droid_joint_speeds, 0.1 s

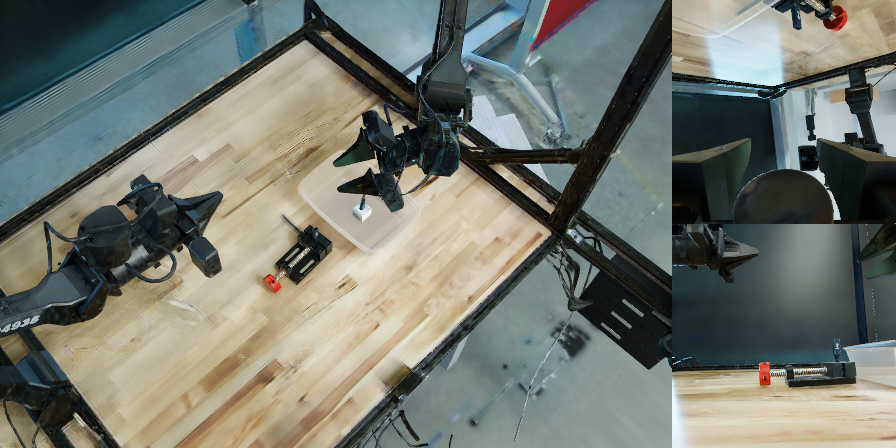R joints 38 80 51 -24 61 57, 335 73 193, 77 -50 -39, 59 80 12, 54. Camera 793 534 1125, -35 -37 -86, -73 69 0

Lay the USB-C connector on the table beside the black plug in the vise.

[0.27, 1.11, 1.04, -2.18, -0.32, 2.55, 0.48]
